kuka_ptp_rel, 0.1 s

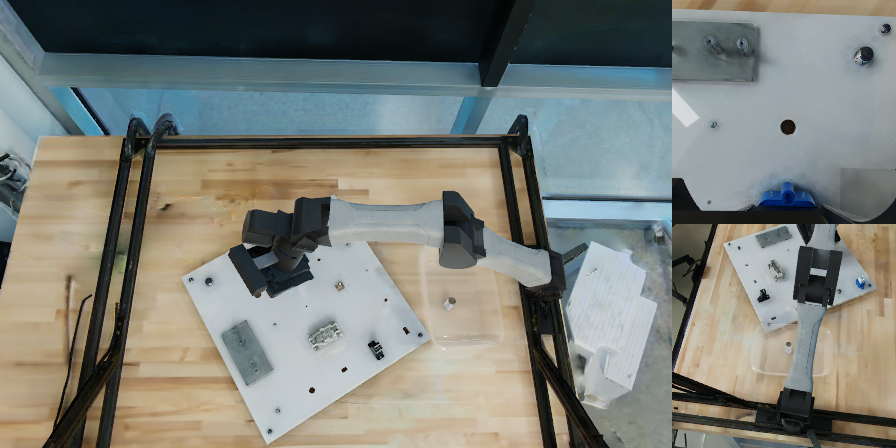R joints -4 144 139 -63 -13 -34, 539 -19 64, 36 21 -91, 54 -84 3, 54. Camera 451 300 1072, -1 -39 -92, -100 0 1

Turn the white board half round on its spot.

PTP_REL {A1 0.09, A2 -0.02, A3 0.00, A4 0.01, A5 0.02, A6 0.07}
GRIP(13.2)
